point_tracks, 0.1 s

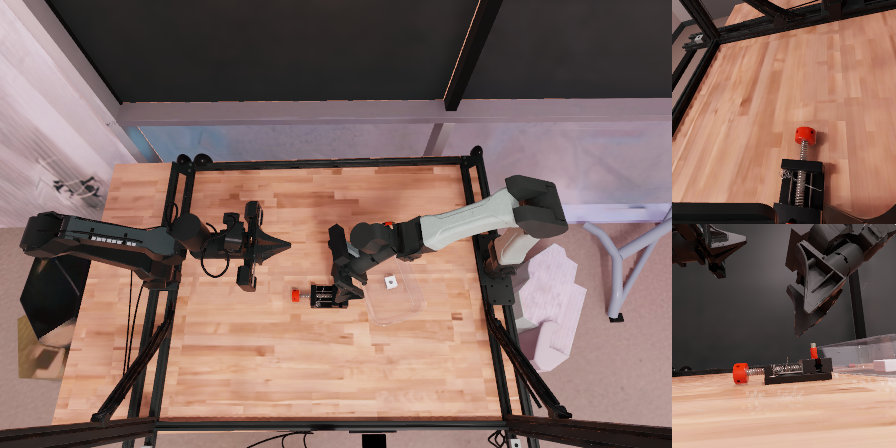R 4 155 986, -76 50 41, -14 -75 65, 74. Camera 1062, 1 -41 -91
0: (376.7, 264.4, 0.936)
1: (340.4, 302.9, 0.955)
2: (335.1, 270.9, 1.016)

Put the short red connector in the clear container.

0: (390.7, 268.5, 0.928)
1: (352.8, 302.3, 0.967)
2: (346.2, 266.3, 1.007)
